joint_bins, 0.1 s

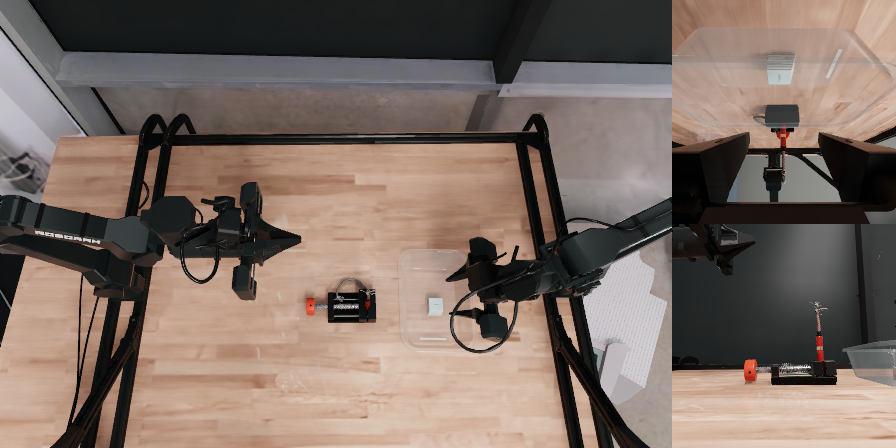R joints 22 46 22 -21 15 16, 249 52 102, 73 1 -68, 0 100 1, 62. Camera 474 311 1012, 0 -41 -91, -100 0 0

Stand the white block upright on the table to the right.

128 127 127 127 128 129 197
